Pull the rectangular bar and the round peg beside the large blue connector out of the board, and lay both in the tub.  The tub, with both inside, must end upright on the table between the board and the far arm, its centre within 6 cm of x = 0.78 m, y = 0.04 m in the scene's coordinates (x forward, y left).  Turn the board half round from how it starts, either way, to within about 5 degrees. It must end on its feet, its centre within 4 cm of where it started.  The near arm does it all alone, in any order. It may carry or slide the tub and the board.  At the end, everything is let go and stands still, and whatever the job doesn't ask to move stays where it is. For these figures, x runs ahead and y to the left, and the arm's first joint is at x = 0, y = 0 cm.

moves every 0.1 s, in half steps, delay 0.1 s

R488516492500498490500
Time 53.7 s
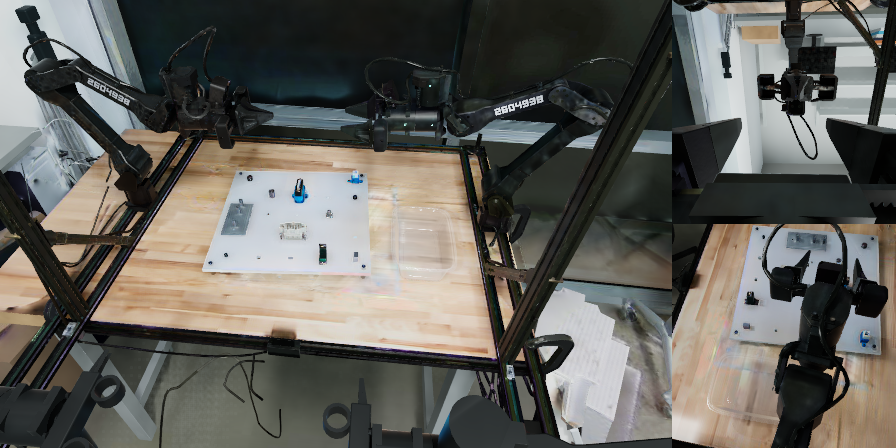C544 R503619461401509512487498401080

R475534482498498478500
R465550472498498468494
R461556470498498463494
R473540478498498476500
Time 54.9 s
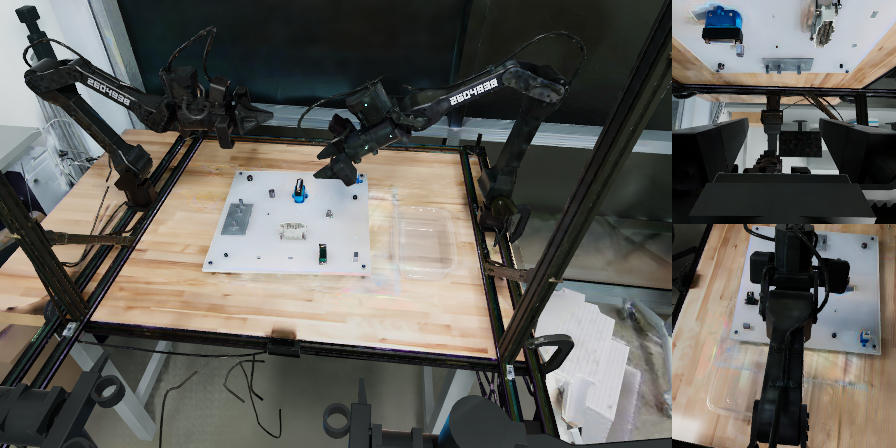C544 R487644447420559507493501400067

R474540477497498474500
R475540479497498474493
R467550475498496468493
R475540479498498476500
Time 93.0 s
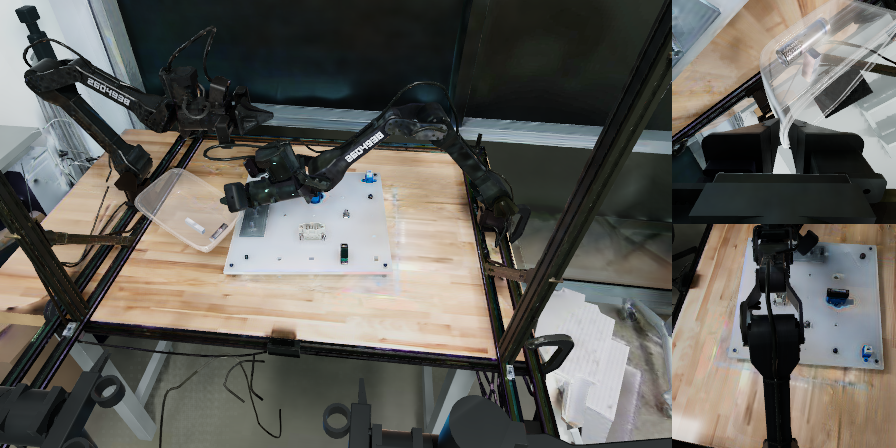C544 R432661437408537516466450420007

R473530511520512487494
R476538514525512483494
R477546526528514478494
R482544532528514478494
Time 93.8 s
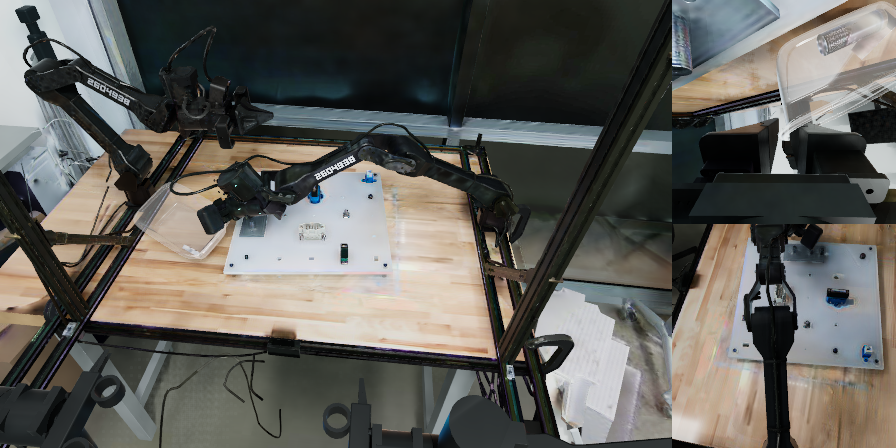C544 R424674447423546543446488417010

R502522522510504490491
R501516517508502494490
R503516510505502496514
R504516505502502496510
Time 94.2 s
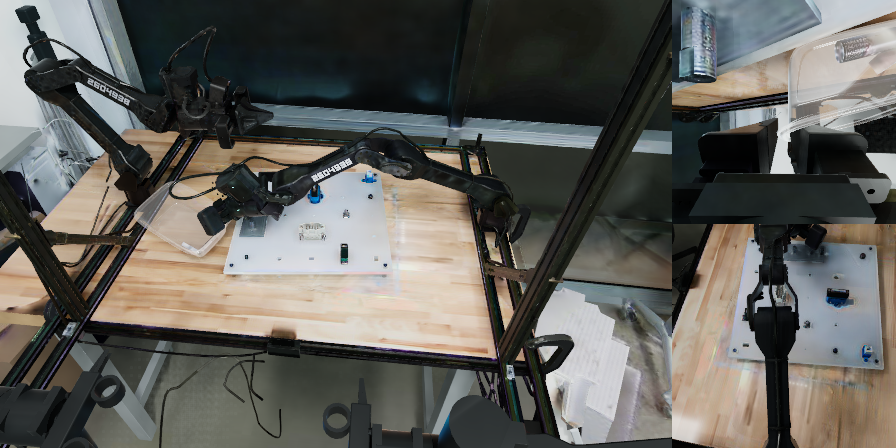C544 R424675450425547546445494417011

R504516505502502496508
hold
hold
hold
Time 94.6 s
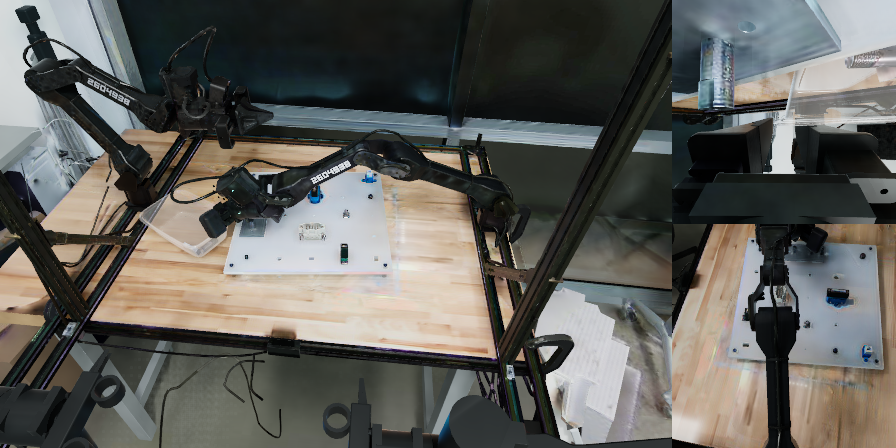C544 R425678451427548548444496417020

R503492500506502501500
R504482499512502503500
R512478493515502503500
R520476489512504503500
R521484488507502502500
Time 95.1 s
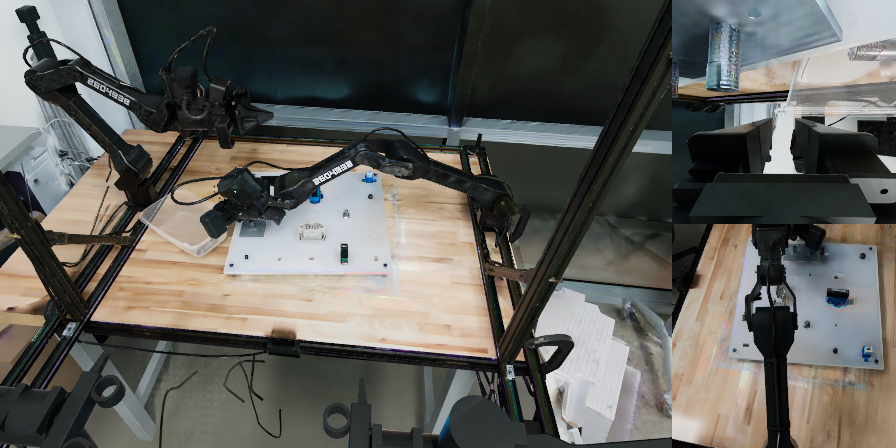C544 R426674450426542553443503418020

R515492490
R512498493
R509498493
R509496493
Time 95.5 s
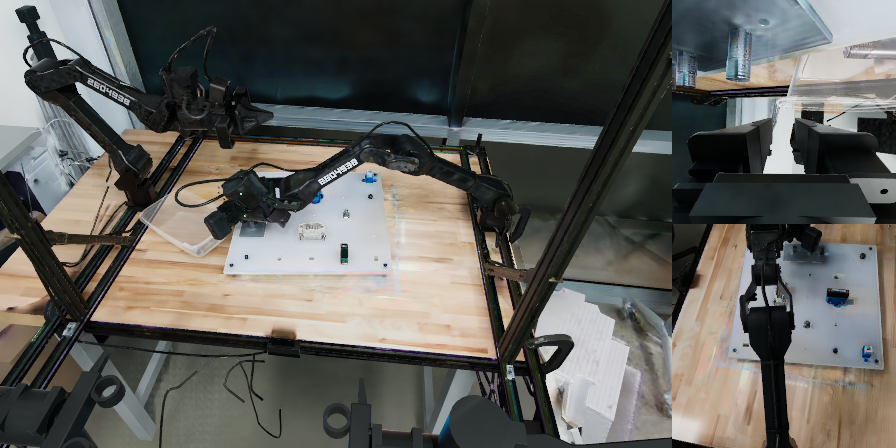C544 R429673448426541553443503418020

R509496493
R509496495
R506498498
hold
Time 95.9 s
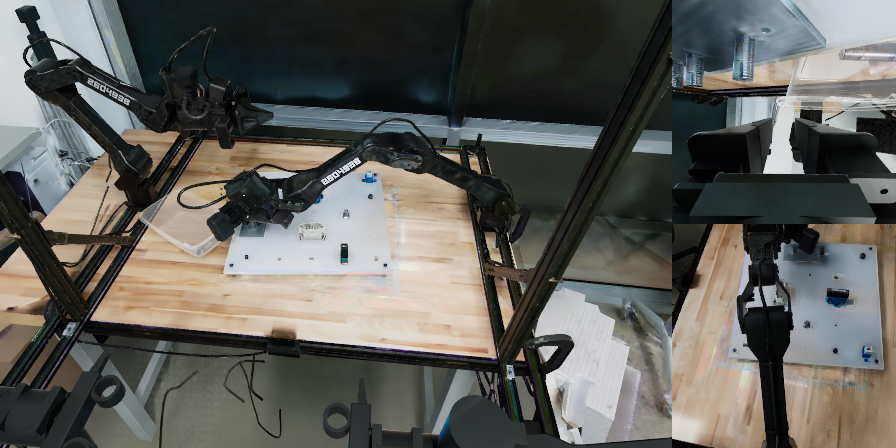C544 R431672446426541553443503418020

hold
hold
R530494496491508495509
R561488493481514489509
R545488495487512493505
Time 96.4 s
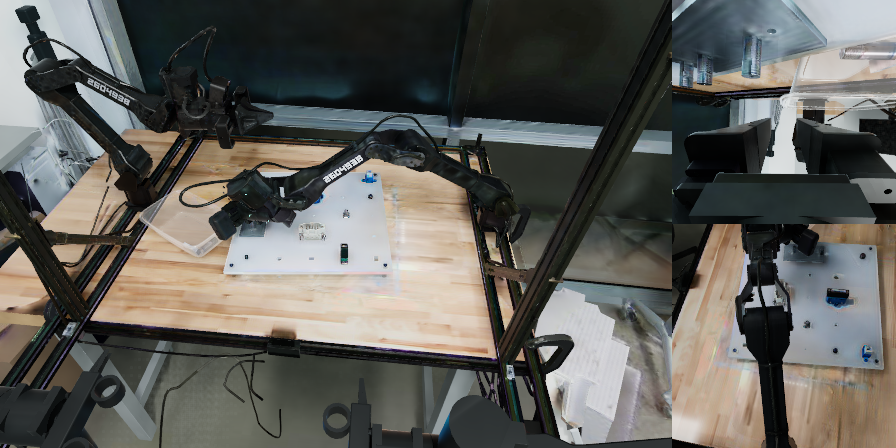C544 R434671446429545554440502420026

R543492493487512493512
R559492494481514489511
R559488491480514491507
R558490489480516491510
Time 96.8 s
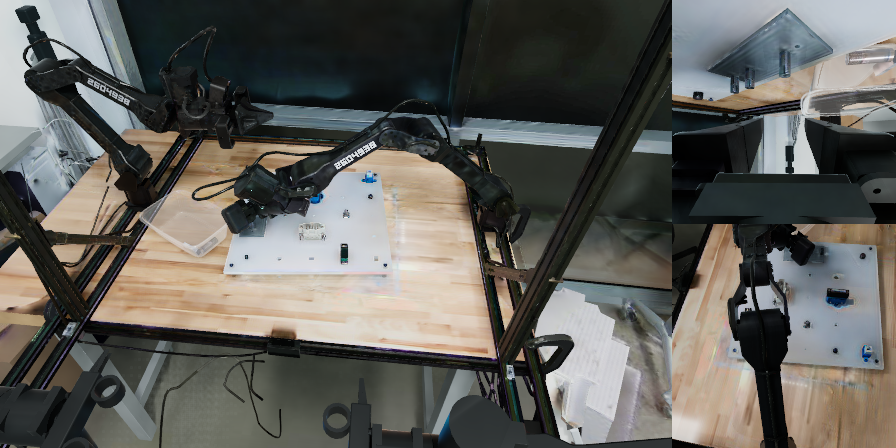C544 R445669445438555555432497426039

R567490490477518487509
R549494491483514491505
R548494490480516491508
R558496487474518487508
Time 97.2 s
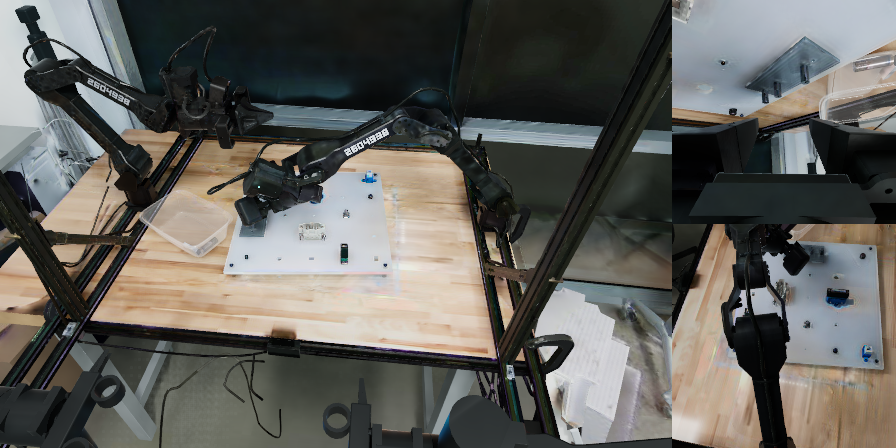C544 R457666443449567553424492436051

R570492485468524485511
R567496482469522484507
R566496483470522485510
R563496483470522485507
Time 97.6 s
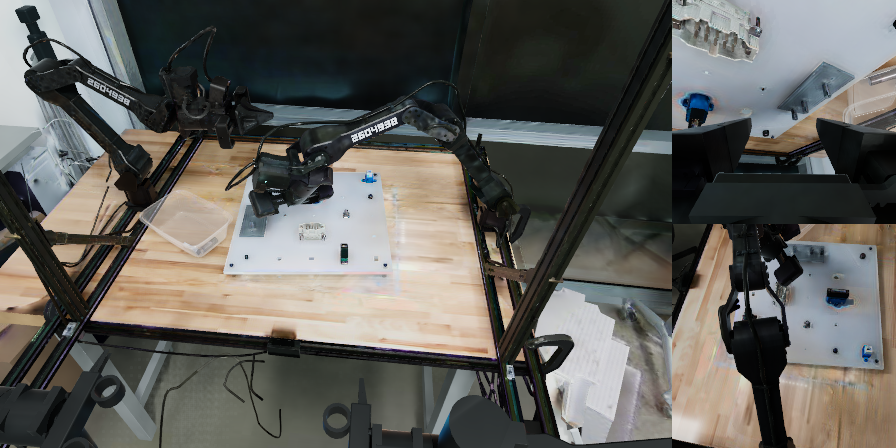C544 R471665440466583545413490452064

R559498484470522485509
R557500485469524484506
R548504487469524484507
R543508486470522485500
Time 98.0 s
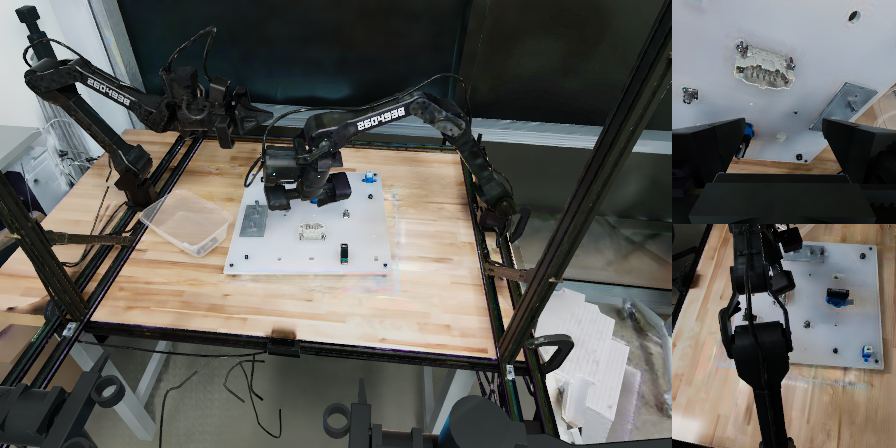C544 R483665436482593531405492470074

R530512489470522485505
R522520493469522484500
R509522495474520487500
R498524497480516491500
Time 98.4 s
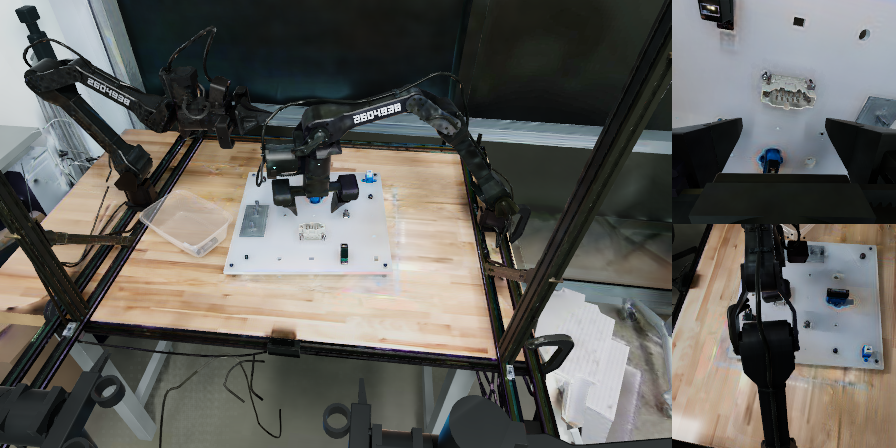C544 R488668435495599514401497486079

R493518498484512492500
R494514499487510493500
R497508500493506495500
R497508500495504497500
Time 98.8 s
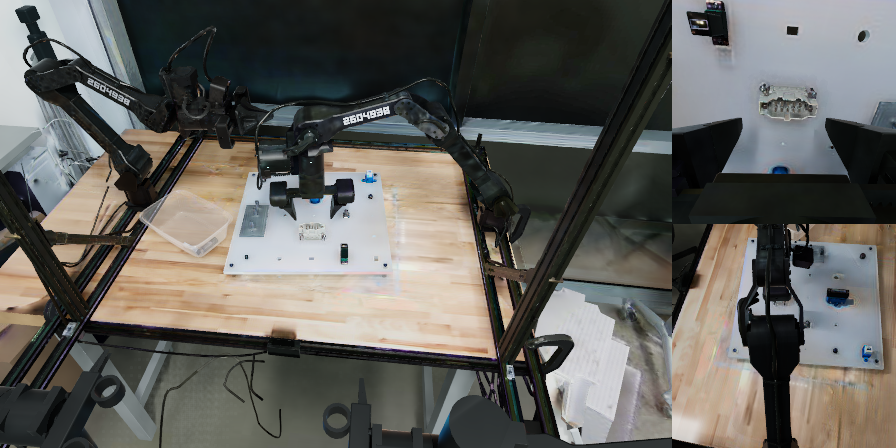C544 R487671435501600506400501493079

R496510498493504498500
R496512501491506495500
R494510499491508495500
R497506500493506498500
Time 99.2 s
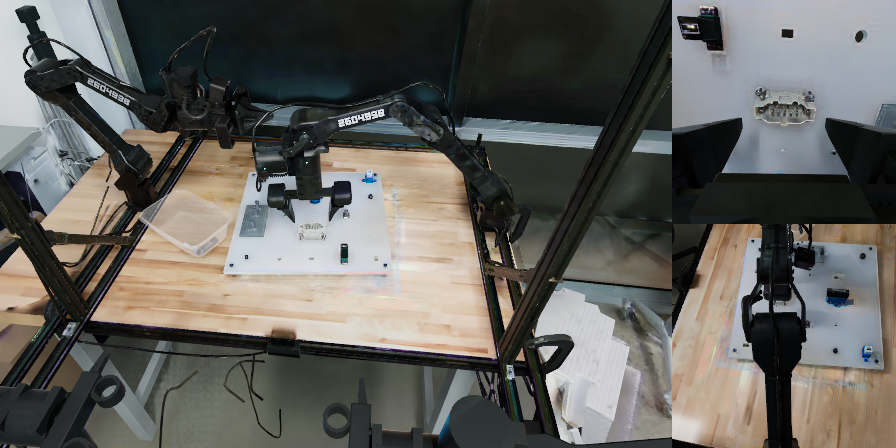C544 R486673435503600501400504497079

hold
hold
hold
hold
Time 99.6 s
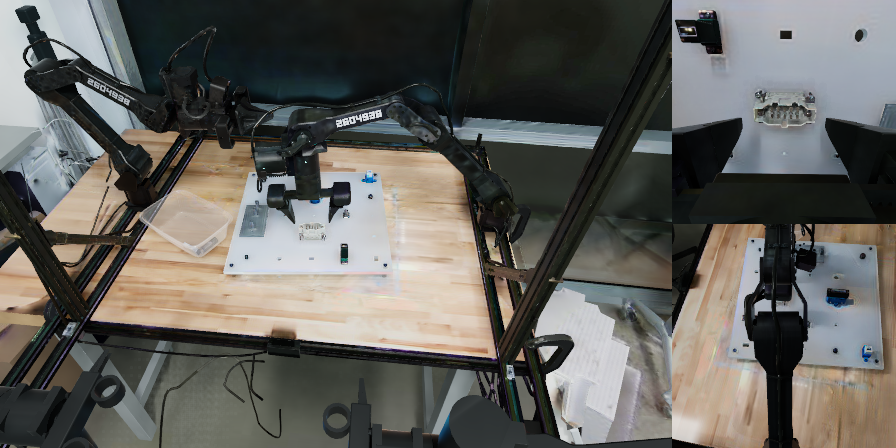C544 R486673434504600500400504498079

R500516500
R500532500
R500534500
R500524500
R500520500
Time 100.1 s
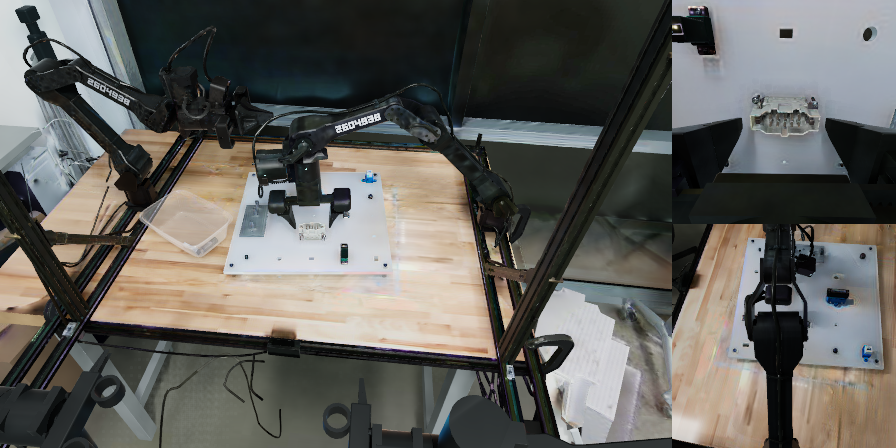C544 R486679434504600500400504498079

R497516500
R500516500
R500514500
R500514500
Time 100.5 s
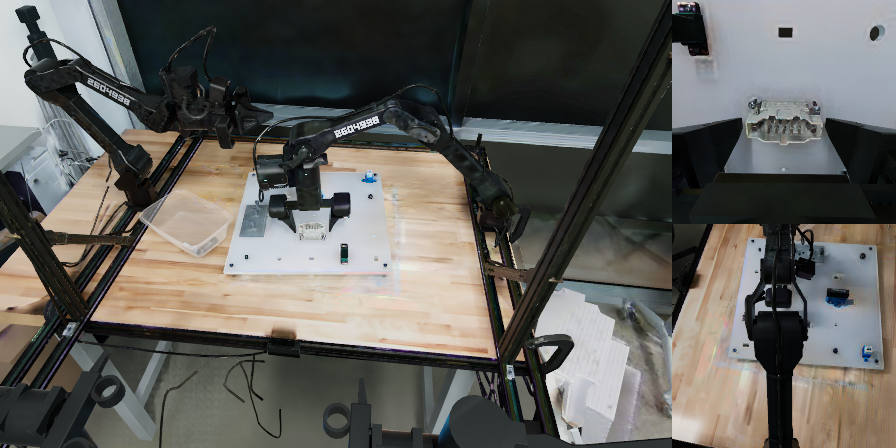C544 R486682434504600500400504498079

R500512500
R500512500
R500510500500500500460
R500504500500500500460
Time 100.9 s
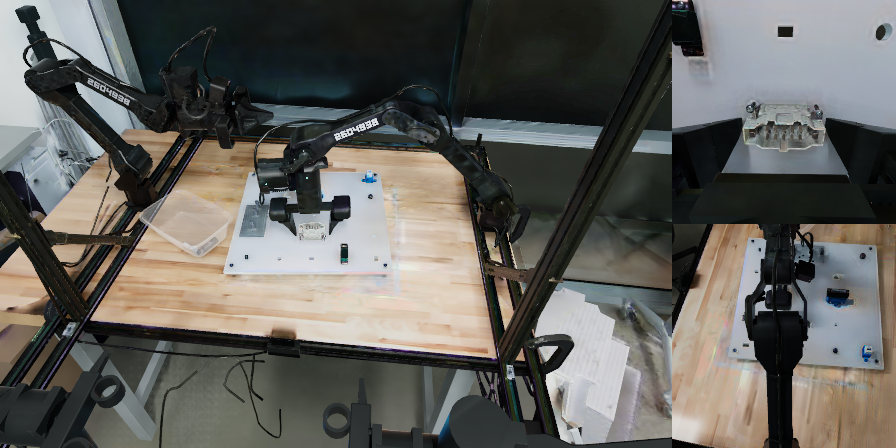C544 R486684434504600499400504498067

R500502500500500500460
R500500500500500500460
R500500500500500500460
R500500500500500500460
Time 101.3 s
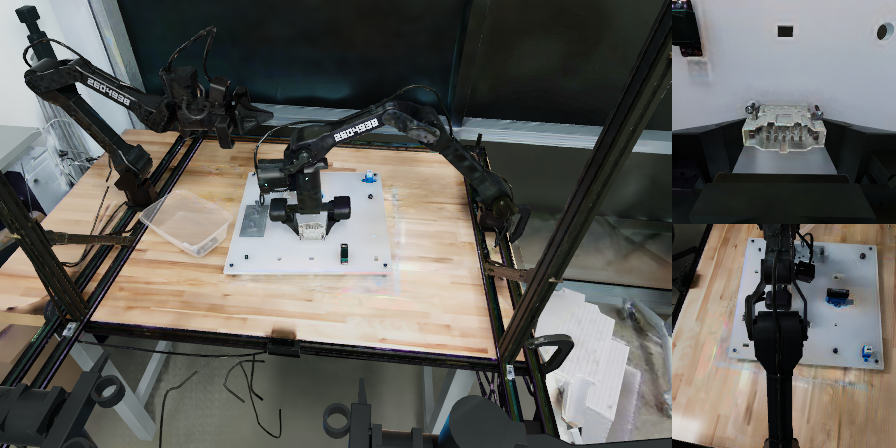C544 R486684434504600499400504499064

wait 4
R500484500
R500468500
R507472499500494500490
R514476499501488502490
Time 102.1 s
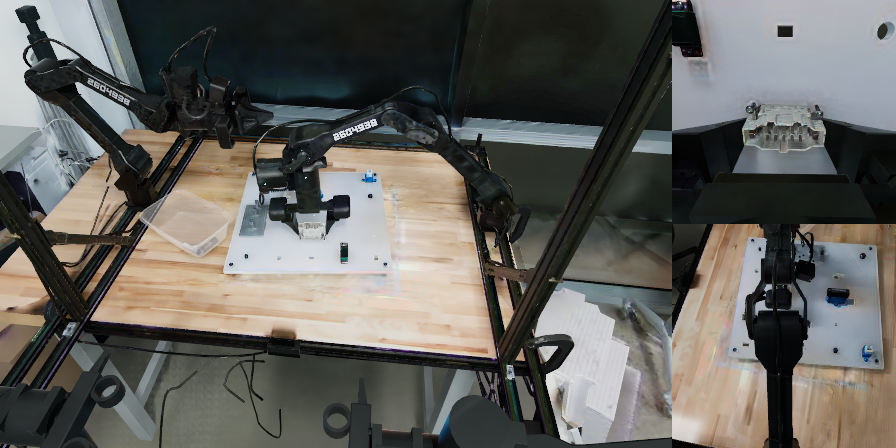C544 R487682435505600500400505498064

R534488498502480503490
R546492497501472504490
R562494497502466503490
R567490500502462503490
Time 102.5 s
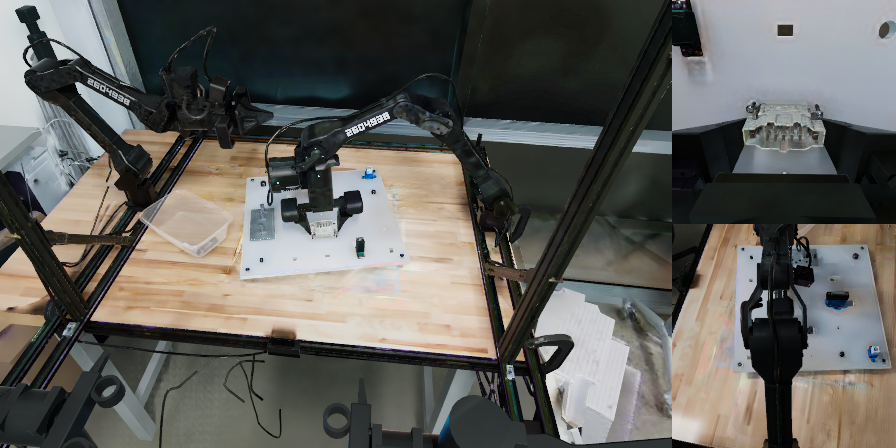C544 R496681434506600501402506481064

R546492499502474503490
R544492501501476504490
R557492504502470506490
R548492503502474503490
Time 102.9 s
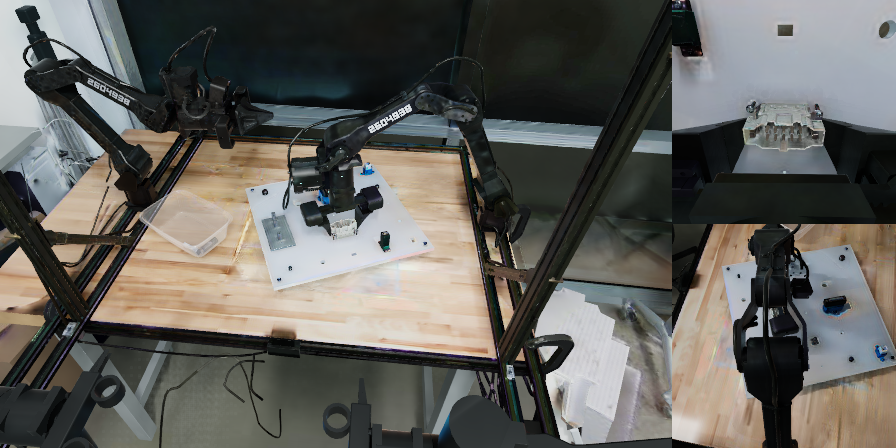C544 R509681435505600503408506462064

R547492504501472504490
R556492506502466506490
R545494505502476503490
R535494505501474504490
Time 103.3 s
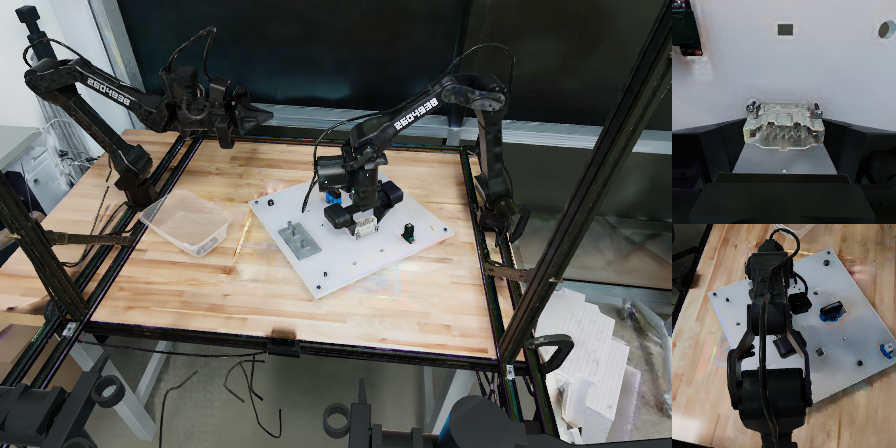C544 R519680436504600504417505444064

R540494509502466506490
R542494515502458506490
R531494516502458506490
R519494521502460506490
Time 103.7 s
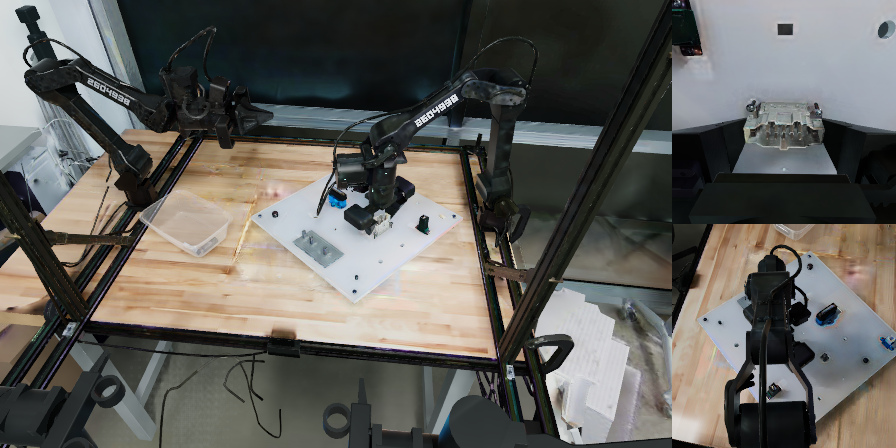C544 R527680439500600505432504426064

R512494521502458506490
R506492523502458506490
R505492522502456506490
R503494523501458507490
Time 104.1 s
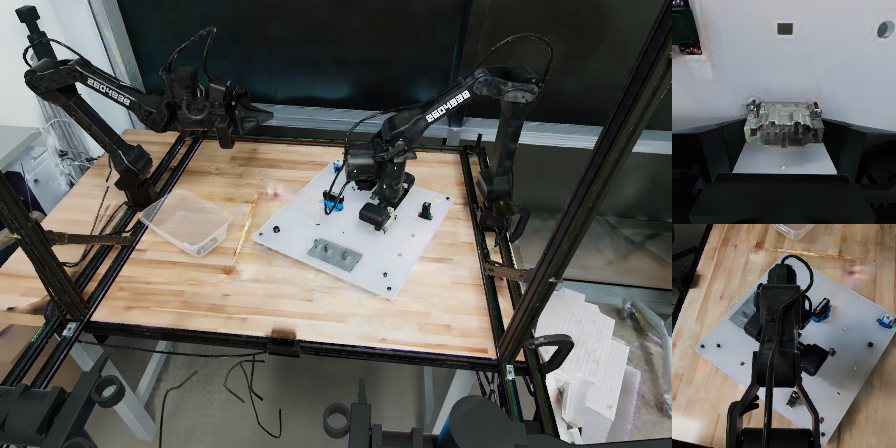C544 R530680443497600505456503410064

R502494524499460506490
R500494526499458506490
R499492524501458507490
R497492525501458507490
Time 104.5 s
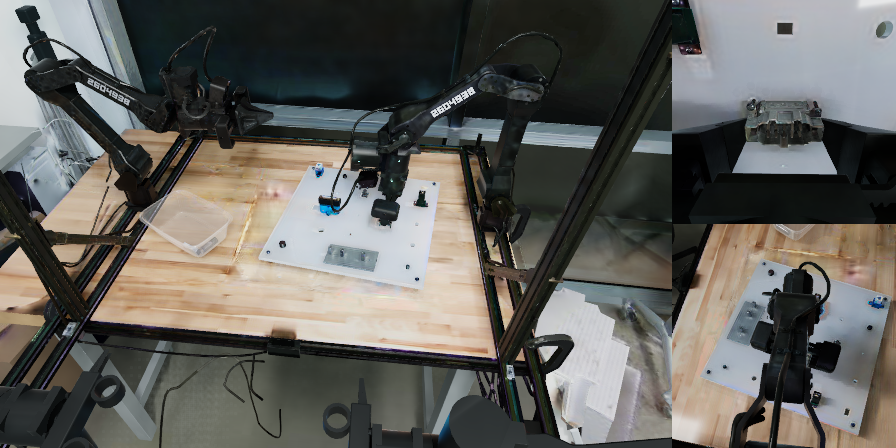C544 R531680448494600502482501402064

R494492525499458506490
R492492525499458506490
R492494525498460507490
R489492524498458507490
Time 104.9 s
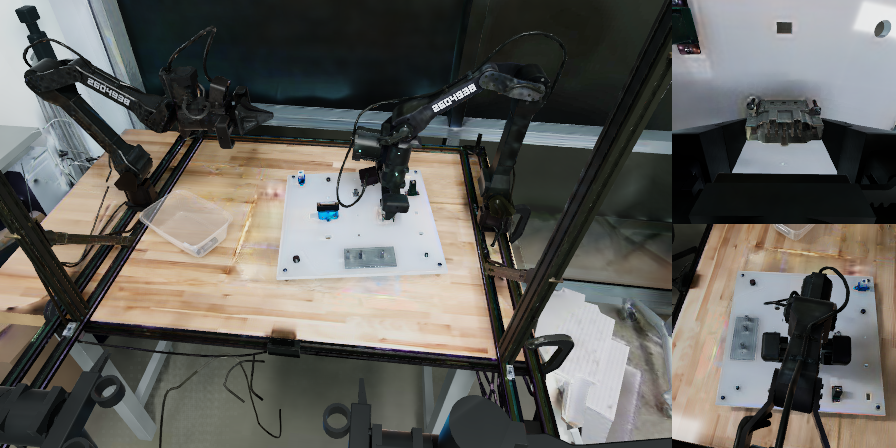C544 R531679453492600498510499401064

R486492524499458508490
R485492522498458507490
R485494522498458507490
R482494522498458507490
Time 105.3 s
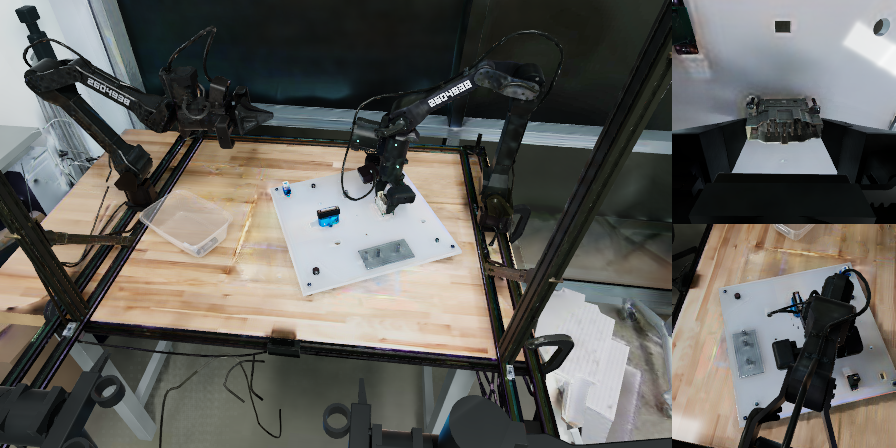C544 R529679458490599493538497407064

R481492521498458507490
R475490520498458507490
R472492520498458504490
R462492520497458505490
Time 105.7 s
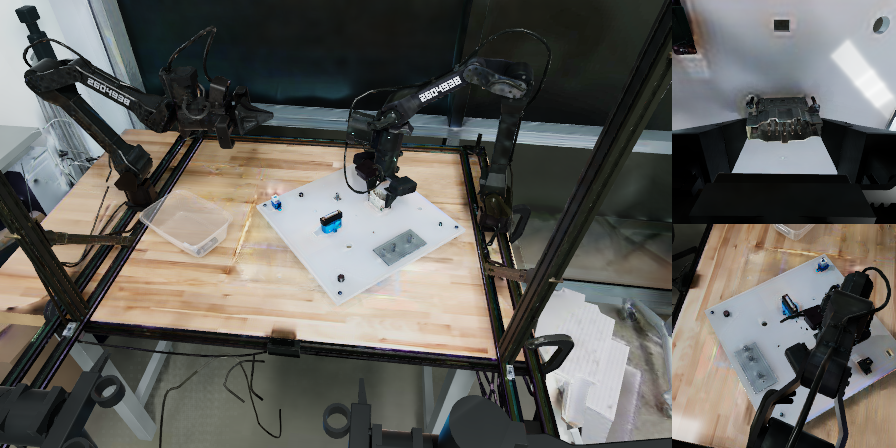C544 R526679462490599487562496422064

R457492519497460505490
R448490518497460505490
R443490515497458505490
R437490514497458505490
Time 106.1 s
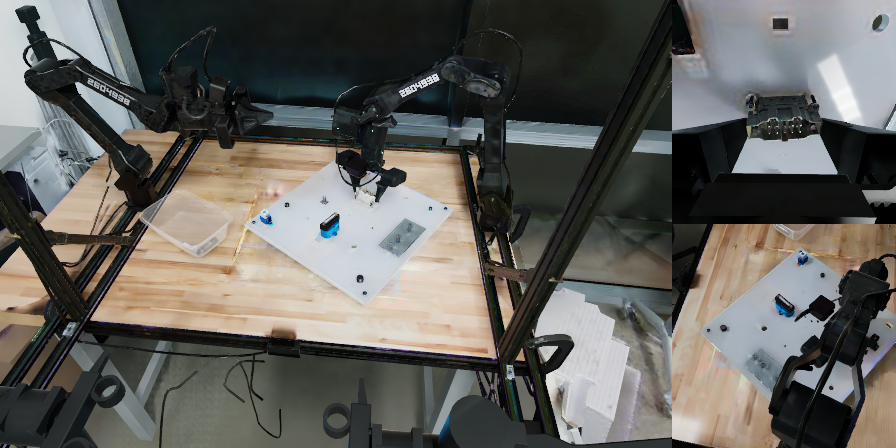C544 R516679466493598481581495442064

R434488514497458505490
R430488512497458505490
R430490512497460505490
R431488509495460504490
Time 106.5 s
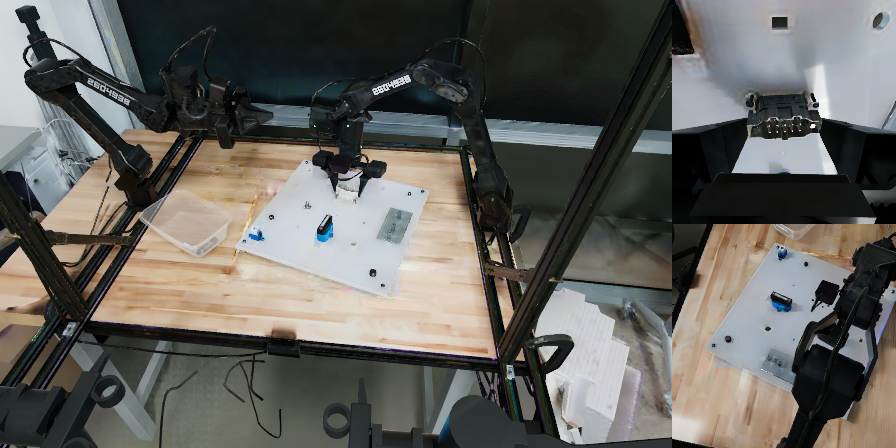C544 R504679469497597476594495468064

R434488507495464504490
R460488504498478504490
R464488500498482504490
R460488501498480504490
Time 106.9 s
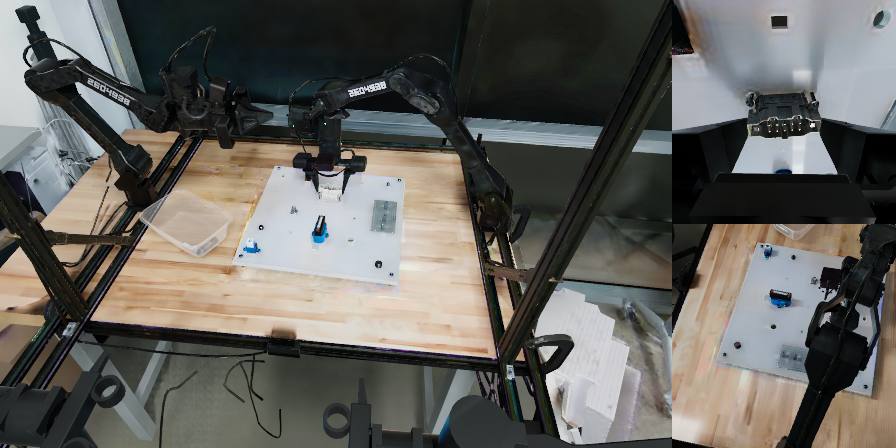C544 R495679470501596473599495485064

R466488502498484504490
R472488500500486503490
R473488498500486503490
R477488500500490503490
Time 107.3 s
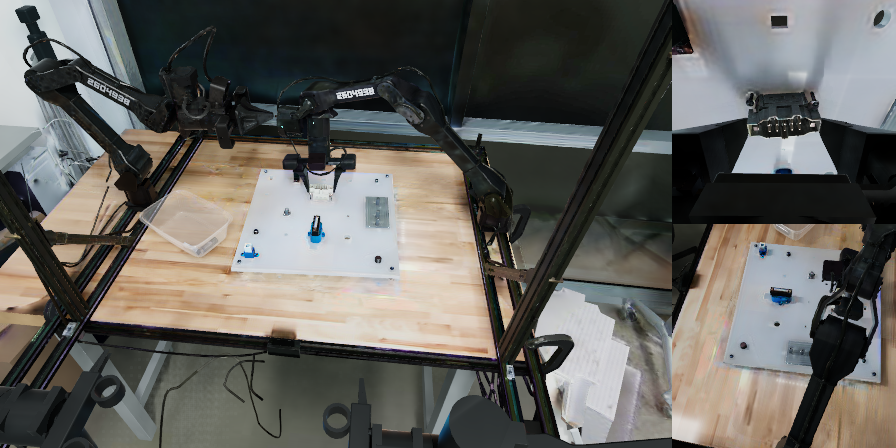C544 R489679470504596473600495496064

R482488499499490506490
R484490500500490510490
R487490500500494510490
R492494499499496506490
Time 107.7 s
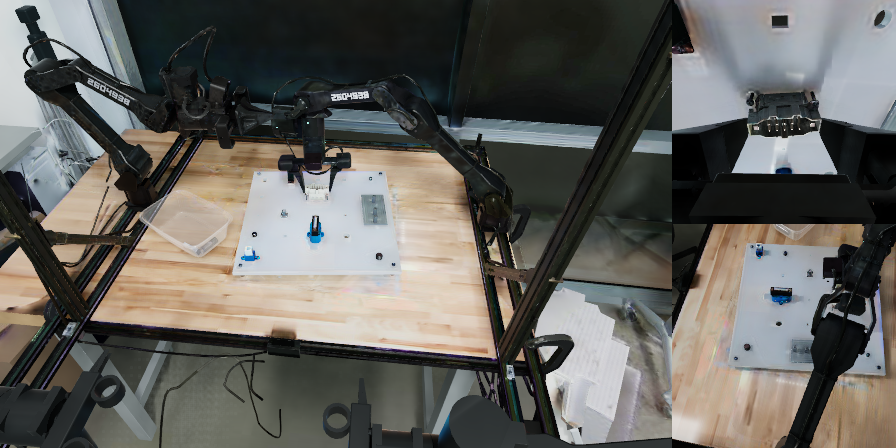C544 R487679470504596472600497501064

R494500499
R496504501
R499506498500500500490
R499508498
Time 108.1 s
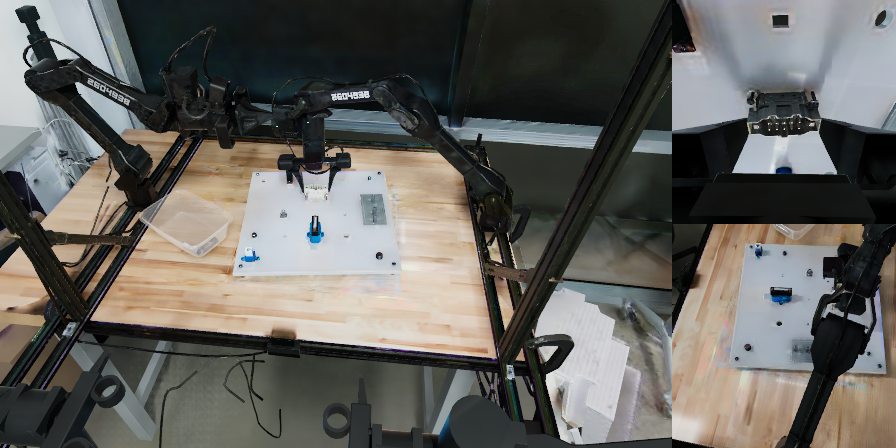C544 R486679470503596472600497502064

R497504500
R497504500
R497504500
R499504498
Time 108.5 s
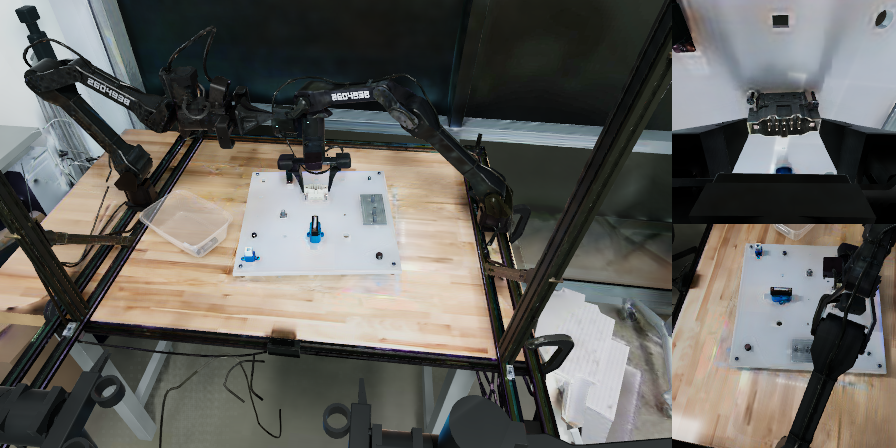C544 R486679470503596472600498502064

hold
hold
R499504498
R499504498
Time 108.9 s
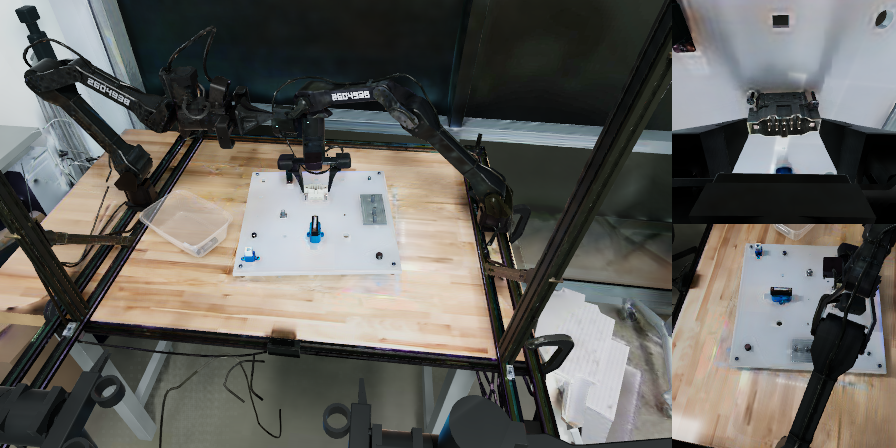C544 R486679470503596472600498502064

R499504498
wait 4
R489502499500502503490
R479502499501502507490
R483502498499502506490
R483502498501502507490
R482502499502502506490
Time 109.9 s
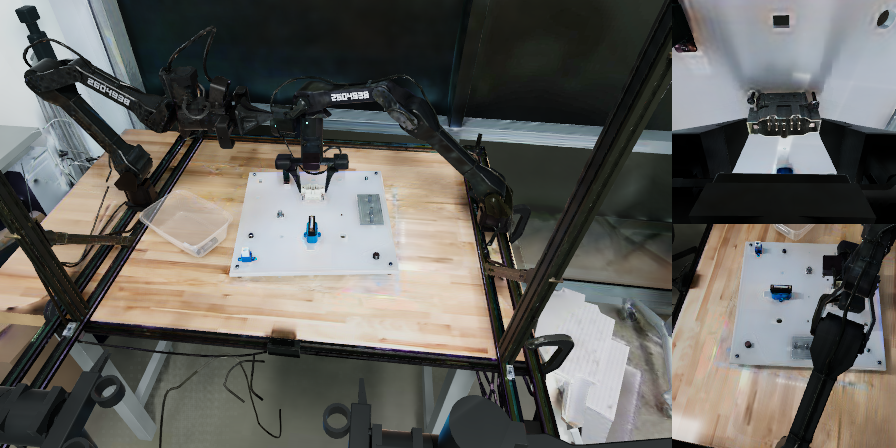C544 R484679470500596472600501502063

R480500498501504507490
R486500498
R489500499
R484500500501502504490
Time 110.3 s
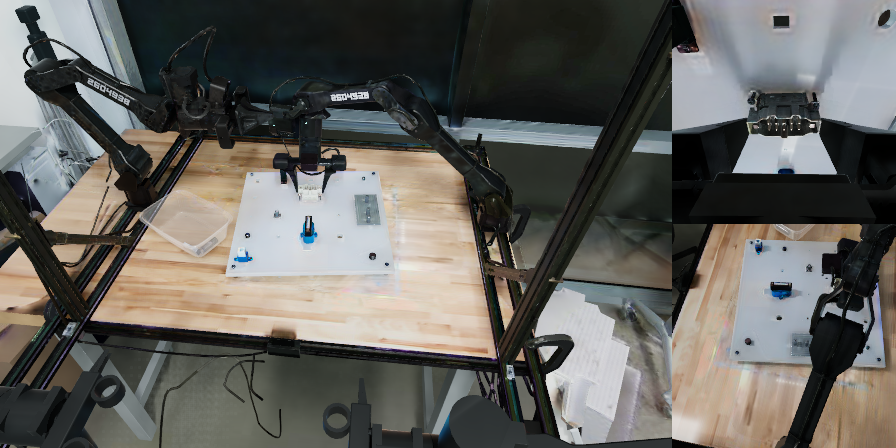C544 R482679470497596473600503500063

R482500499501502507490
R500500500500500500490
R500500500500500500490
R492498499
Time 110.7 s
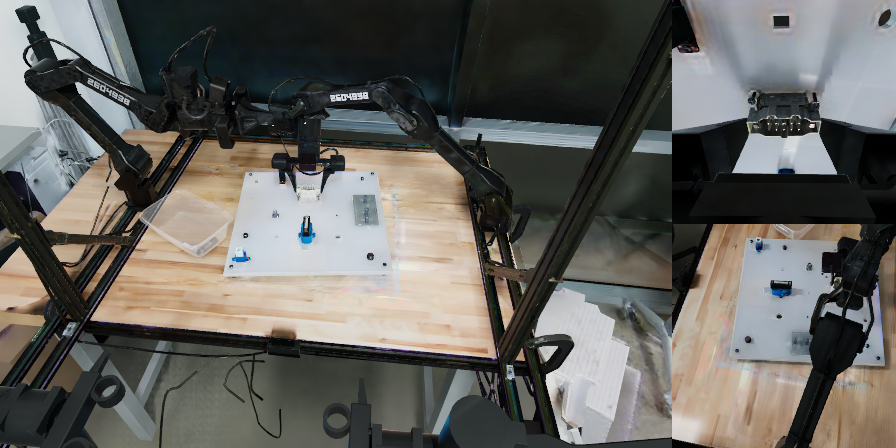C544 R481679470496596473600504500063

R494502502
R493502501500502503490
R490502500501504504490
R488500502499504506490
R486500501501504507490
R484500502501506507490
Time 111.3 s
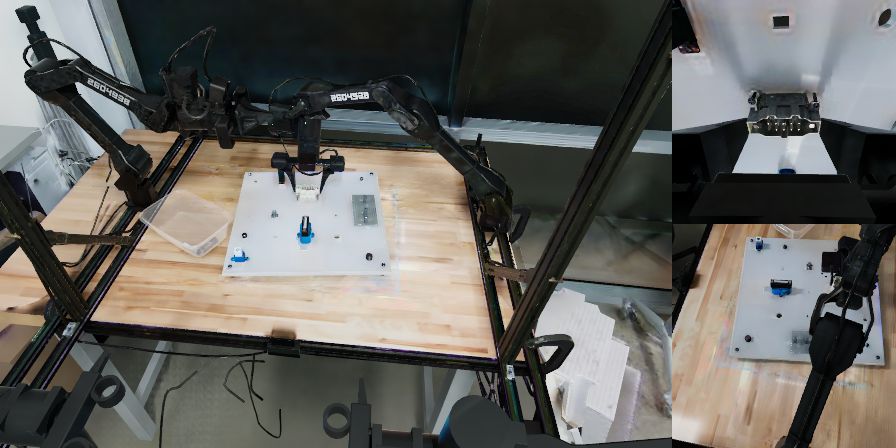C544 R480679470494596473600506498064

R486500501501506507490
R490500500
R494502499
R496502501
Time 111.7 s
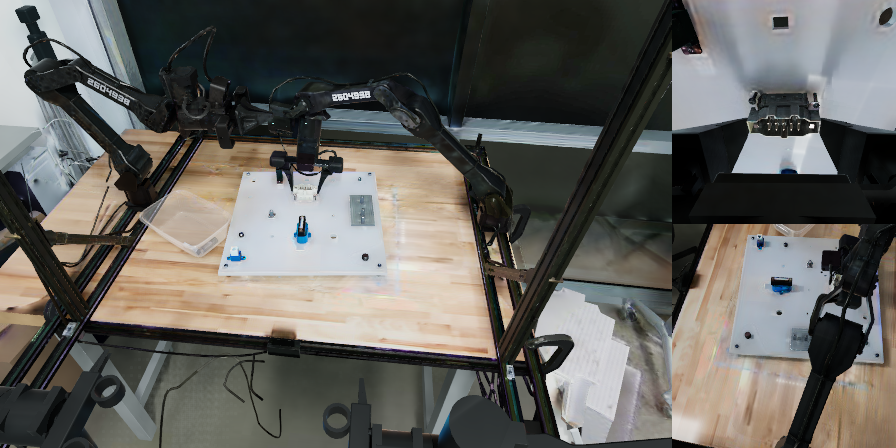C544 R479679470491596474600508496064

R496500501
R496502501
R496502501
R496500501
R496502501
R496502501
R496502501
R496502501
R496502501
R496502501
R496502501500500500516
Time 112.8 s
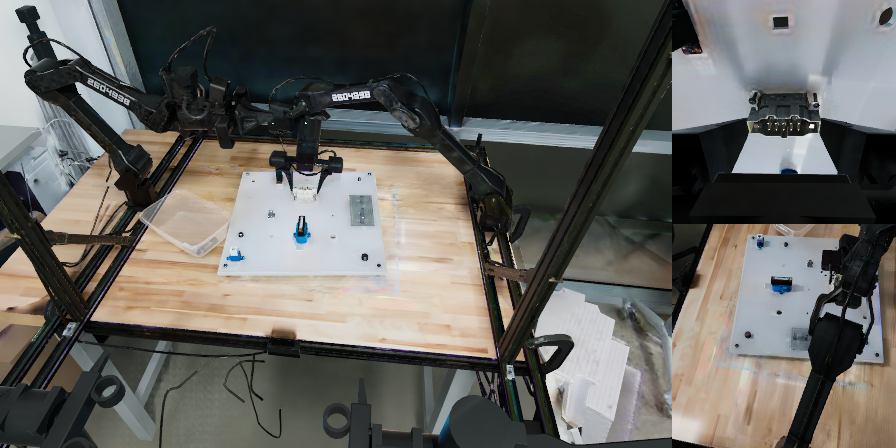C544 R479679470491596474600509496064

R496502501500500500516
R496500501500500503514
hold
hold
